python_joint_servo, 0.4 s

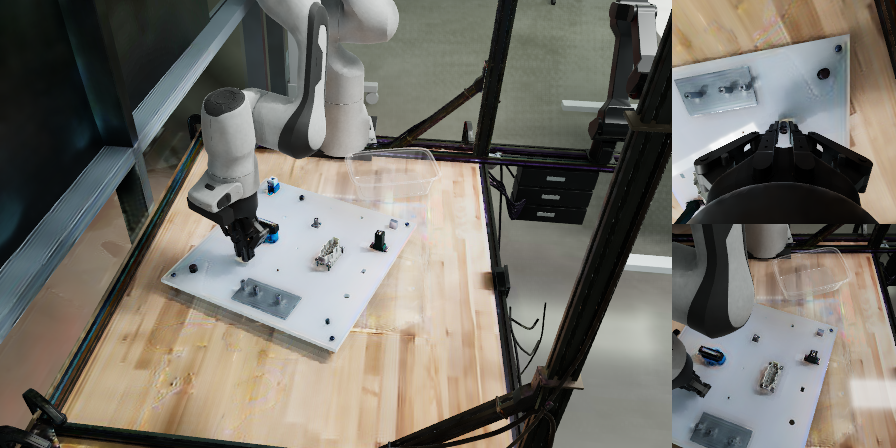R joints -1 19 -13 -135 10 153 -38, 492 -135 57, 0 0 -100, -50 -87 0, 15. Camera 1344 152 843, -77 -9 -63, -12 99 0
arm.servo_j([-0.022, 0.338, -0.229, -2.354, 0.175, 2.676, -0.656])
arm.gripper.move(0.015)

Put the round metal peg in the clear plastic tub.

arm.servo_j([-0.002, 0.235, -0.258, -2.363, 0.119, 2.586, -0.616])
arm.gripper.move(0.000)
